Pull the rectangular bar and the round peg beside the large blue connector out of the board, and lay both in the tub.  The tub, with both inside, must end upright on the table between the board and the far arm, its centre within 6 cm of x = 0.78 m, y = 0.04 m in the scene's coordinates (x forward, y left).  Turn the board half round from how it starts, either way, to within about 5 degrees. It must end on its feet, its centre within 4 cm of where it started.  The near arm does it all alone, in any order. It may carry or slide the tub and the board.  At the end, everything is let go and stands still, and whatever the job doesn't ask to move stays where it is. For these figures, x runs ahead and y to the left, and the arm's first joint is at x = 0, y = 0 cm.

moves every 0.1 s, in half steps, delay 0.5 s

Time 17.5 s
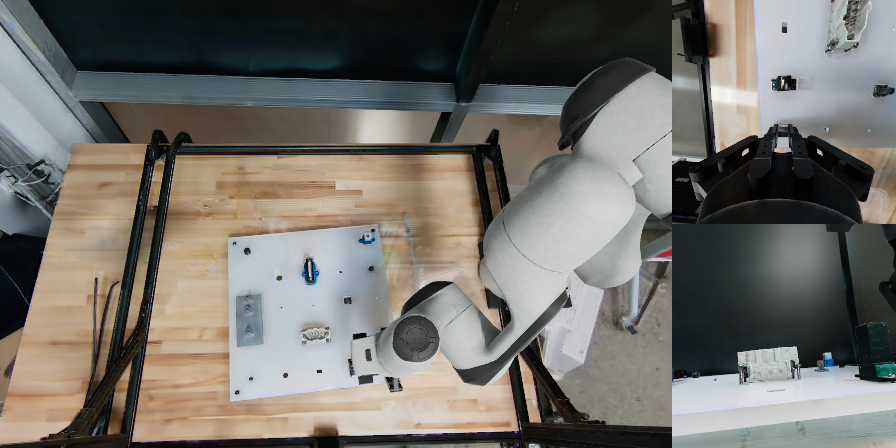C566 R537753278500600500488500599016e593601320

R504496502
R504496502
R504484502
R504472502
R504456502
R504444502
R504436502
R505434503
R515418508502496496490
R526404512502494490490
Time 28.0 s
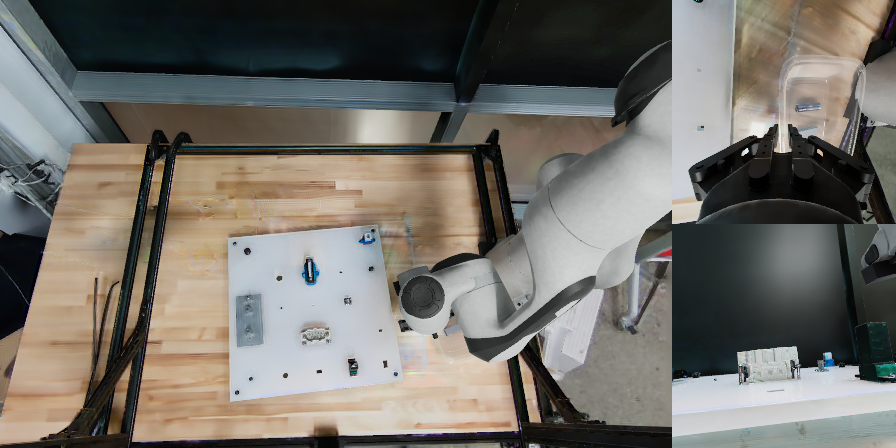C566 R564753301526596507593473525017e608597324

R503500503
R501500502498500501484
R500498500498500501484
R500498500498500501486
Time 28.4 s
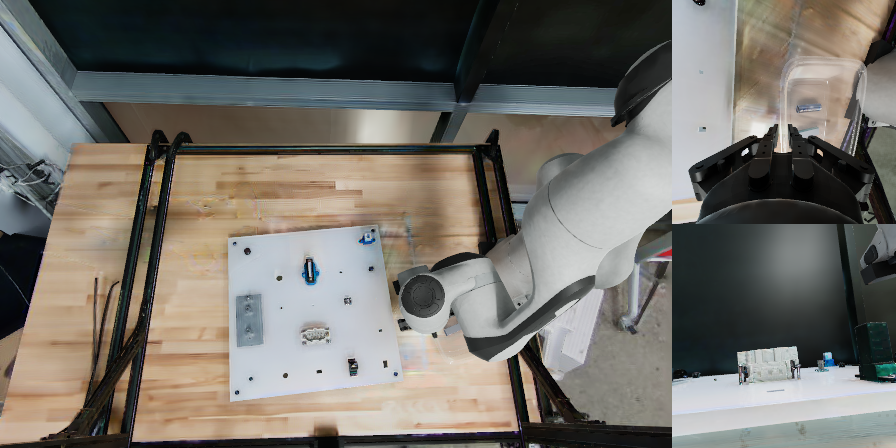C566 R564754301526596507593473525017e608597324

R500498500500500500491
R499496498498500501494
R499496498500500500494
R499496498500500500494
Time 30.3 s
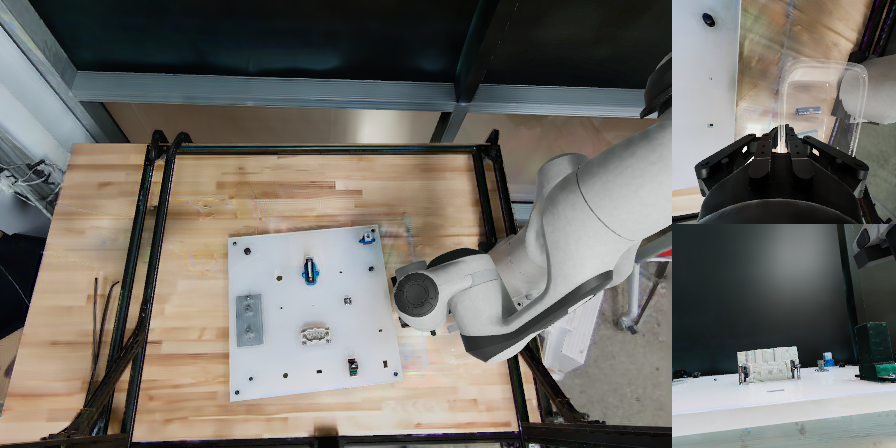C566 R562740302532594510591467524007e619596325

R359508526504410489494
R354516523504408489494
R347518521502408490494
R343518520501406492494
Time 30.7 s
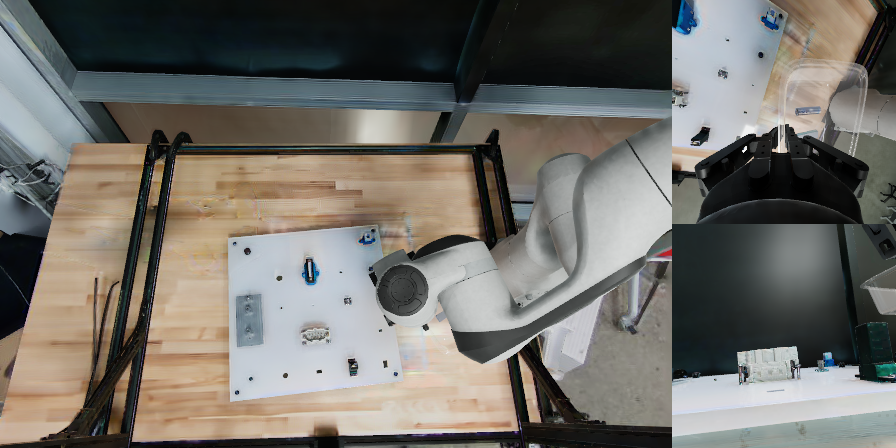C566 R547722303524596517582470550007e625596327

R343518520502406493494
R341516521500406494494
R343516520502406496494
R341516521502406496494
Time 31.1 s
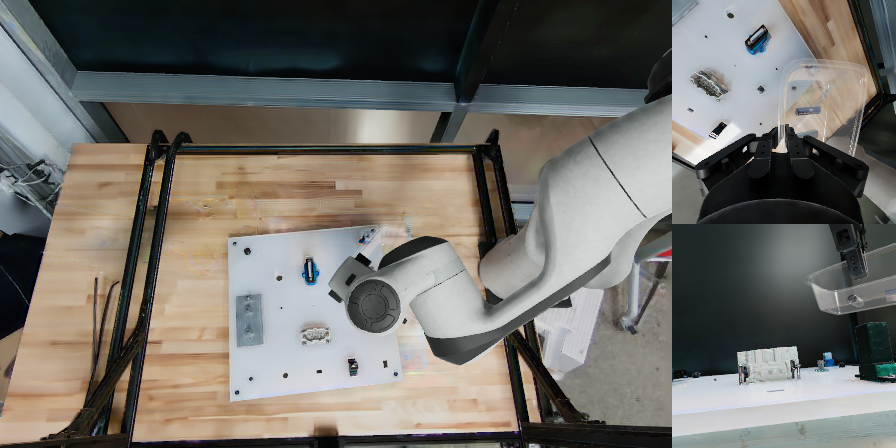C566 R528721307515594529550467580007e613596326

R342516522502406496494
R342518522502404496494
R341518521503404497494
R341518521503404497494
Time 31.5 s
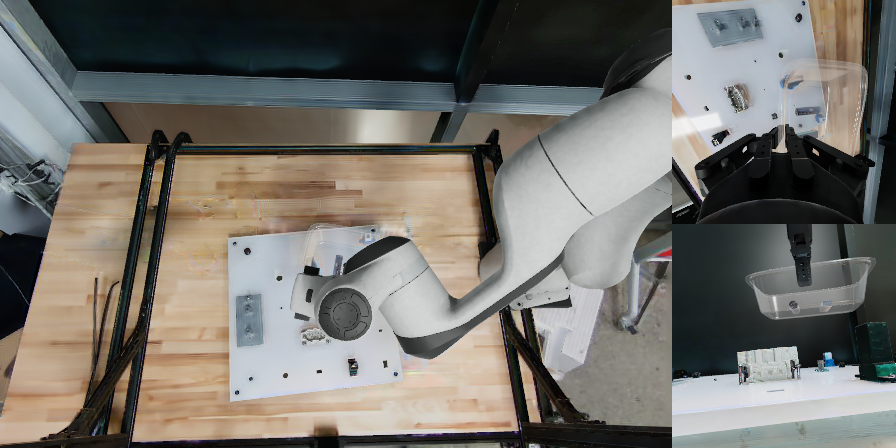C566 R508721310501594534507466594007e601598326

R341520521502404499494
R338520521502404499494
R338520521503404500494
R338520521503404500494
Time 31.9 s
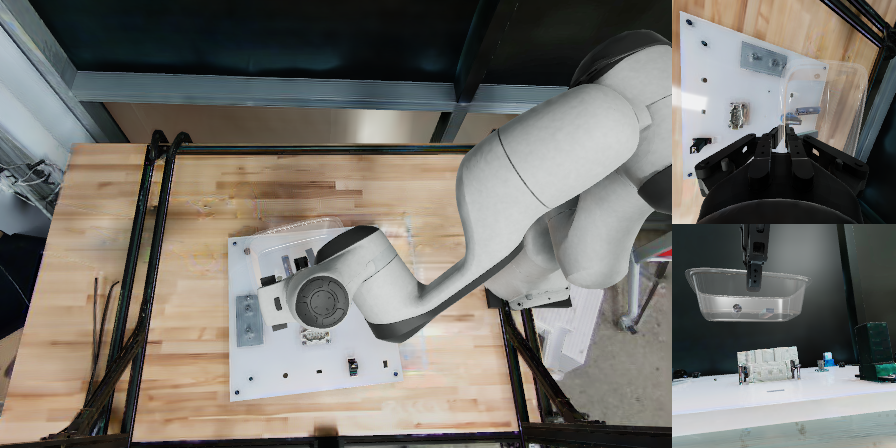C566 R488721313486594531463466587007e592600328

R337522516500404500494
R339540512499406498494
R339556509497406500494
R368592503496428501494
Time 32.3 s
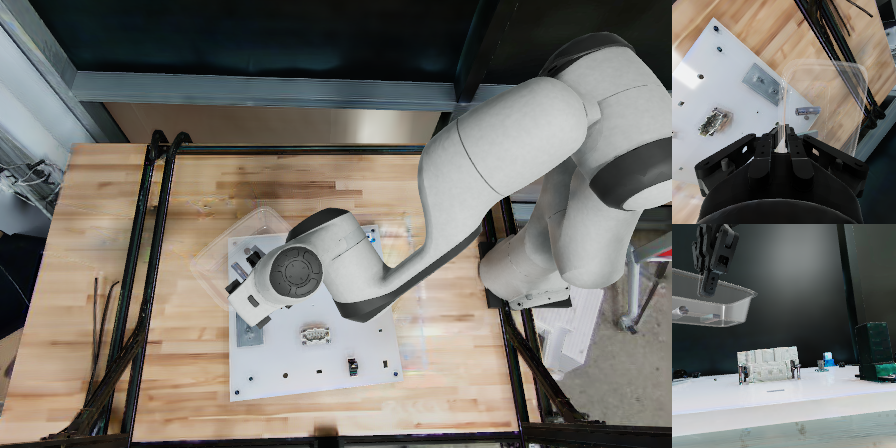C566 R468720316474594521427466560007e582604331

R395624498496448501494
R430626492494470500494
R453612485496482501494
R464574489497490503494
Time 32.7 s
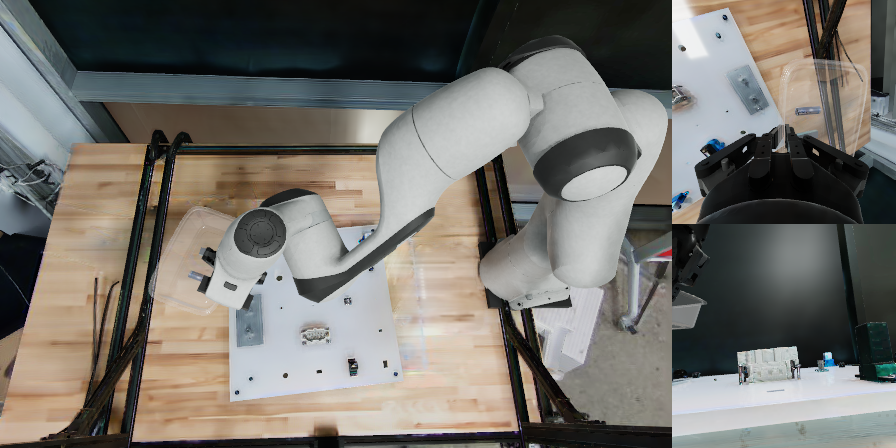C566 R449721320467594509408466518007e570612337

R469540492500494506494
R472518498501496504494
R475510498501496504494
R477512498501496504494
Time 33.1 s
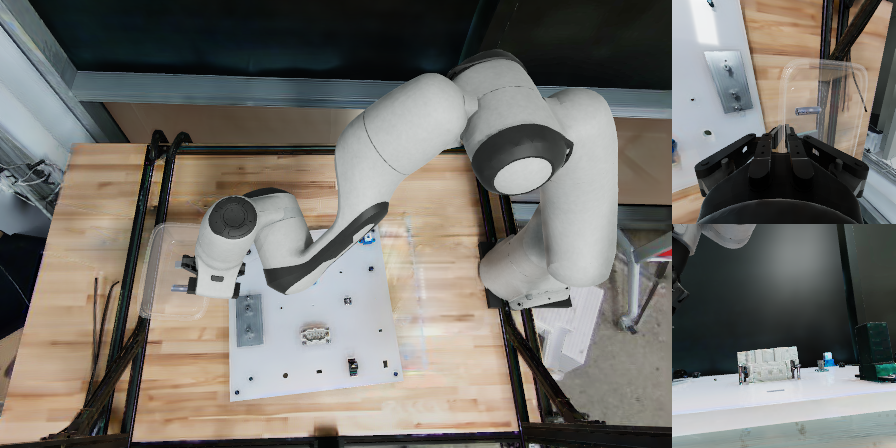C566 R439736321468595501405468501007e559621343

R482516497
R485518497
R487516498
R492510499
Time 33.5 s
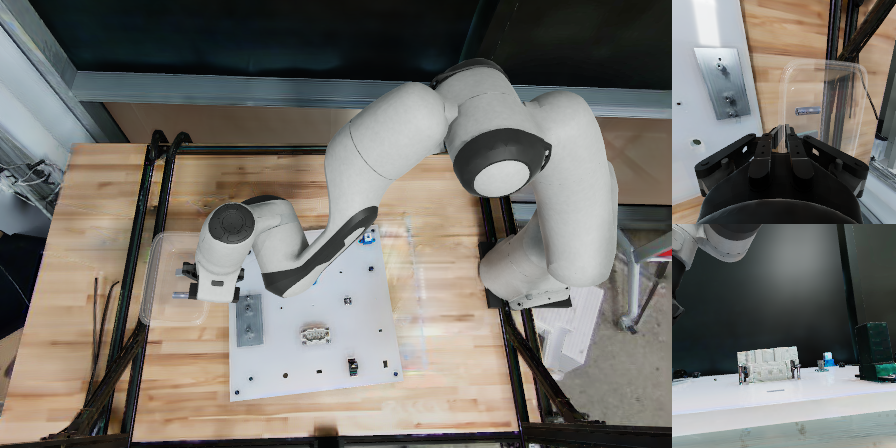C566 R438739320467595499405467500007e556625344

R494504502
R497498503
R500494503
R501494502
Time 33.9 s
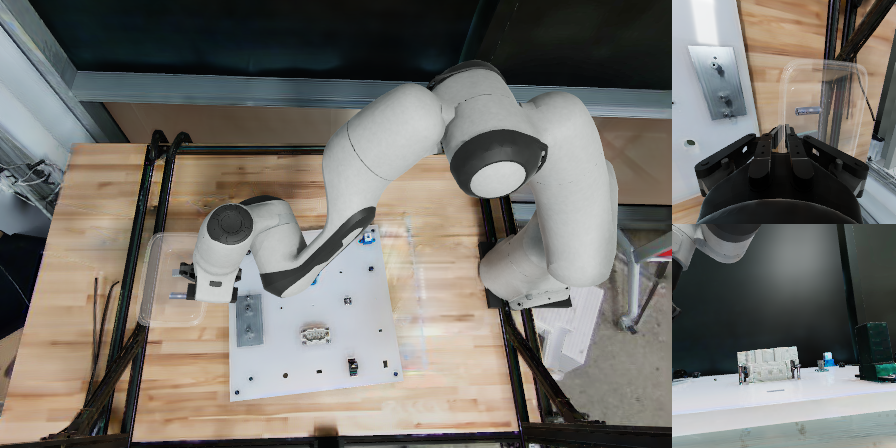C566 R436741320467594499406466499007e555626344

R503496500
R506498500
R506498500
R506498500
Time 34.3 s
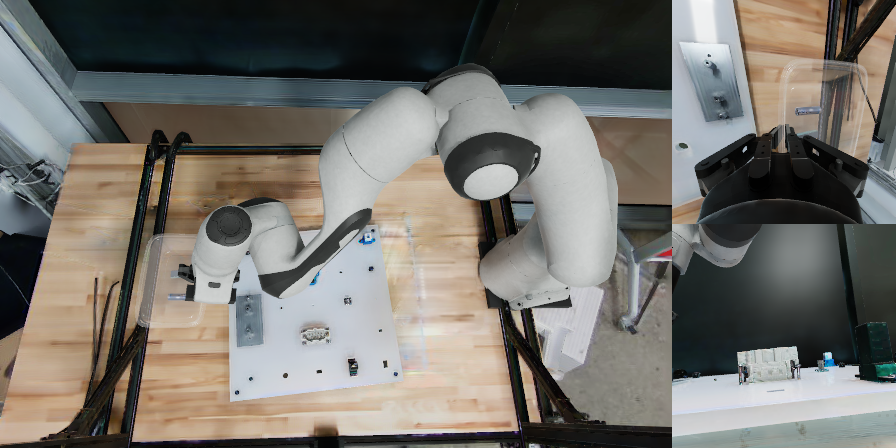C566 R435742320466594499406466498007e554628344

R506498500
R506498500
R507514502500500497494
R508532501500500494494
R510552502501500492494
R510570499501500489494
R507570499501500489494
R500564497501500492494
R493542498500500494494
R489524499
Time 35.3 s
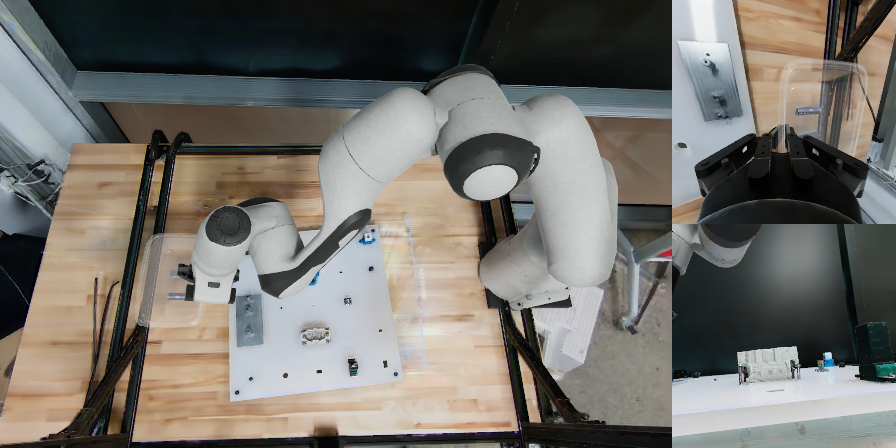C566 R436743320467594499406467498007e553629344

R487512500500502497528
R487506500500502497528
R490506501500502497527
R494510500500500497517
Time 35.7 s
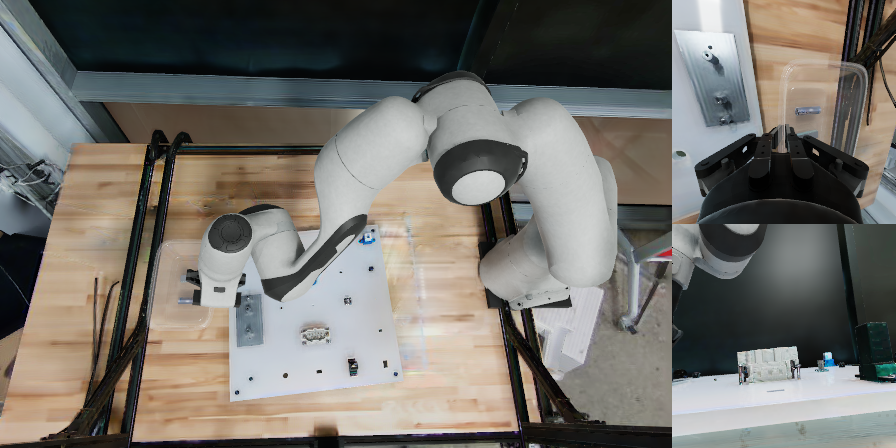C566 R438752320471596499404471498007e551632344

R499514498500500497507
R503512497
R503508497
hold
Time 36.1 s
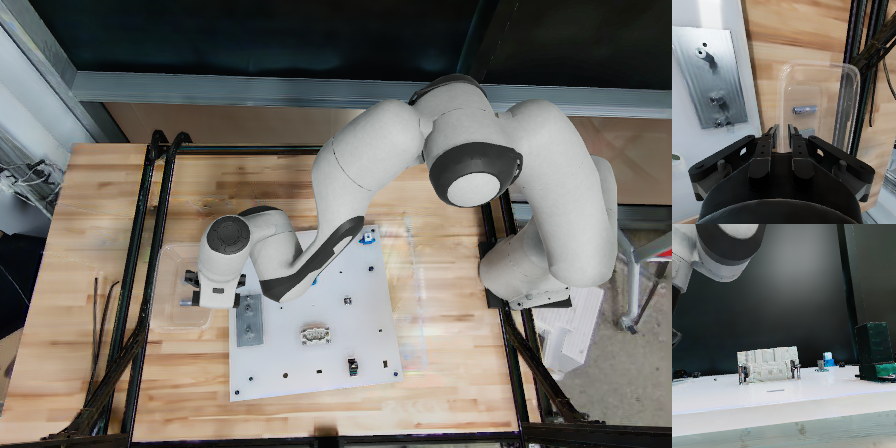C566 R437752320470596499404470498027e550633344

hold
R502496499
R502496499
R503496500
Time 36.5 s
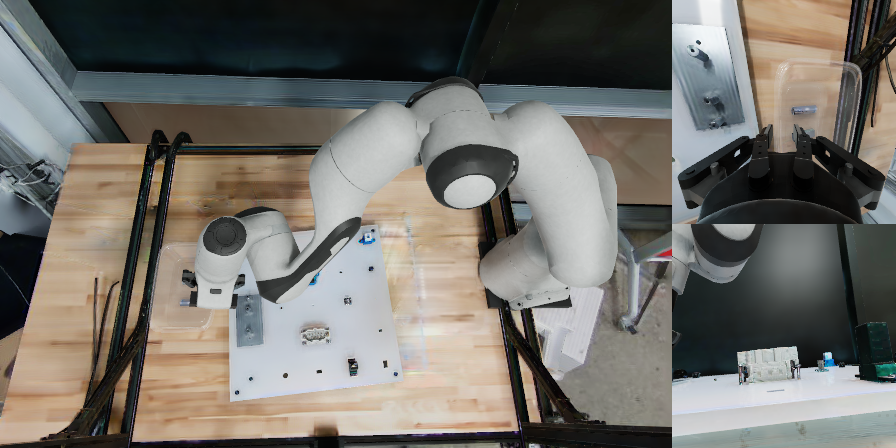C566 R436754320472596500404472498034e550634344

R507480499
R511464501
R524424503500500503500
R536388506500500506500
R584382491500500500508
R631390474500498494508
R674426453501496483516
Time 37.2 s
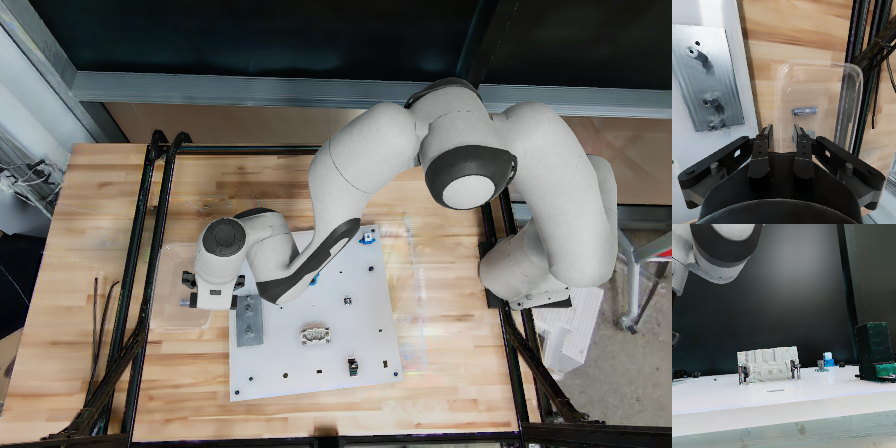C566 R436753319472596499404471498034e550633344

R702460440502496477510
R713482435501496473517
R713494438502496472510
R710494443503496473518
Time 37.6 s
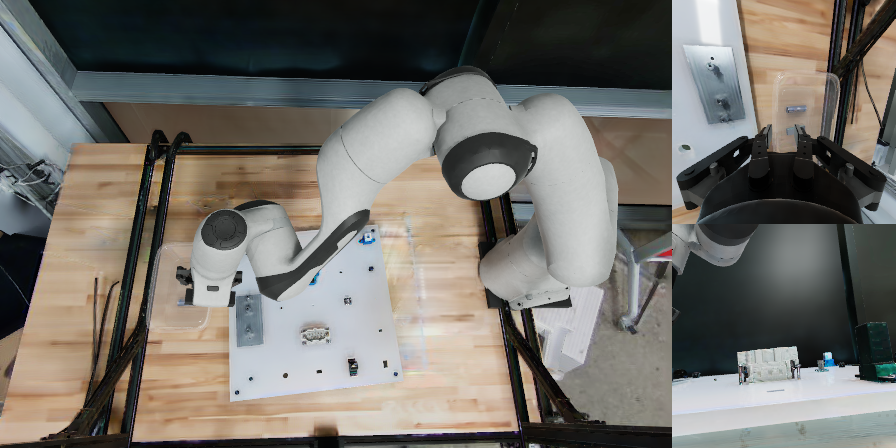C566 R439739317469595499405469497042e556625344

R705492450505496475510
R689506459505496475518
R673518467506496476509
R627536488504496480512
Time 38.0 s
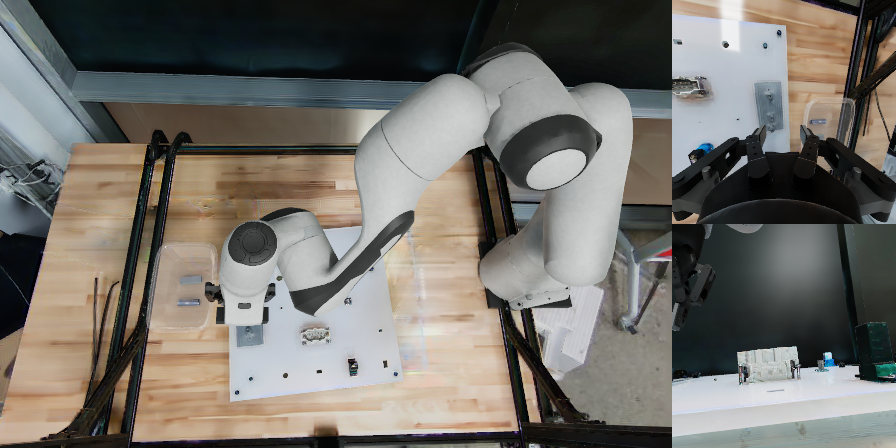C566 R463734304480598498402480493061e569613340

R588546504503498485500
R551538514502502490500
R530526516500502494500
R519516516
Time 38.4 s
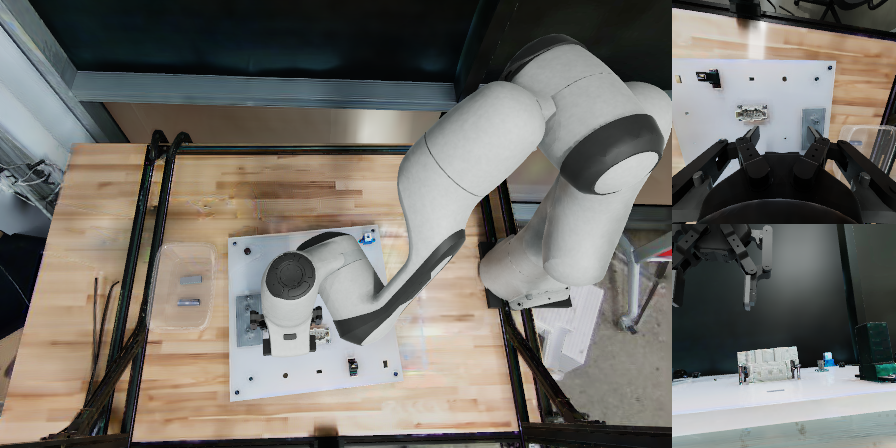C566 R488735292494600498401493489081e578606335

R515512514
R515510514
R515510514
R513510512
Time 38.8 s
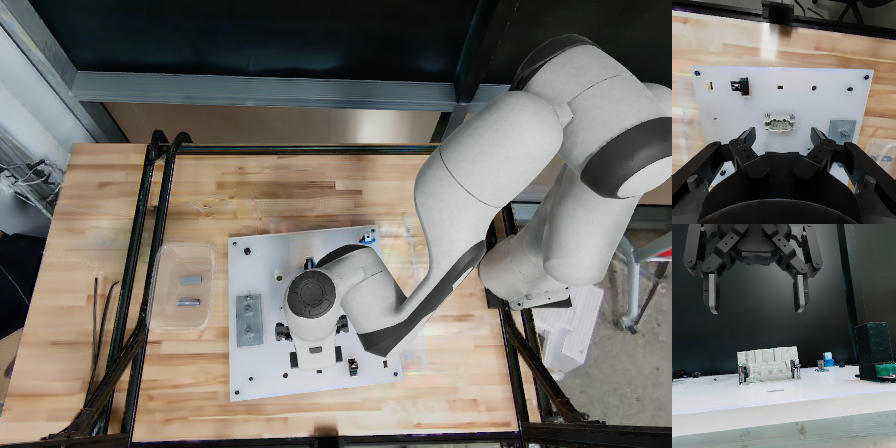C566 R497739291499600500401499487085e580605334

R509506508
R505502503
hold
R499496496
R497494497
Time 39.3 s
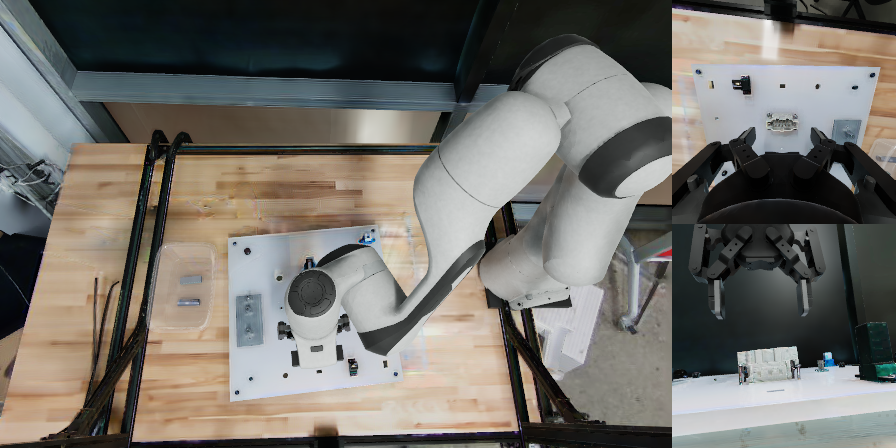C566 R498740293500600500401500488085e580605334

R499494498
R500496500
hold
hold
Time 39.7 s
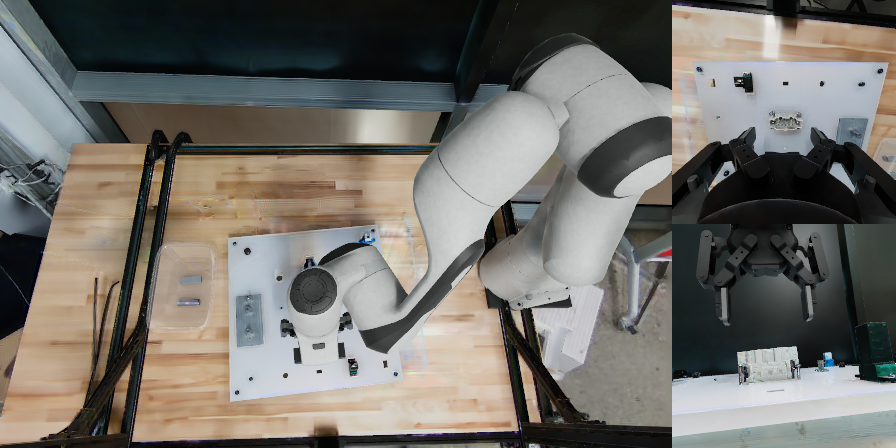C566 R499741293501600500401501488085e580605334

hold
hold
hold
R497516500
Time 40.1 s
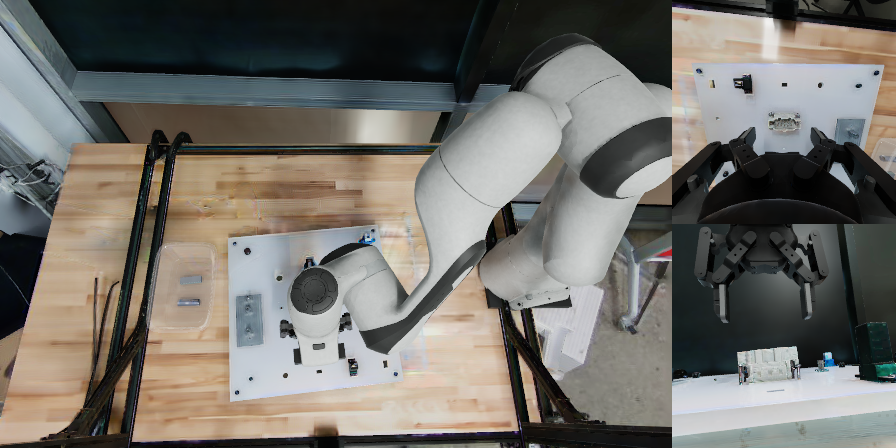C566 R499740293500600500401500488085e581605334

R497532500
R496552498
R496570495
R493572492
R493570492
R492554491
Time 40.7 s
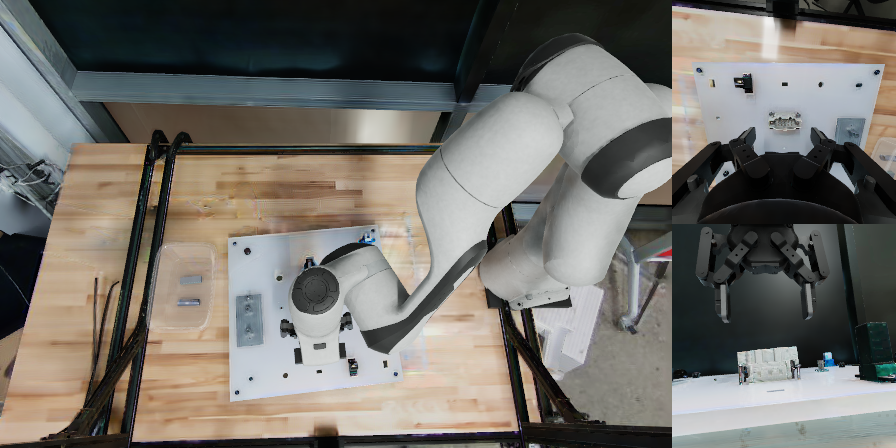C566 R499741293500600500401500488085e580605334

R488540492
R485524492500504500488
R485516492500504500488
R482512492500504500491
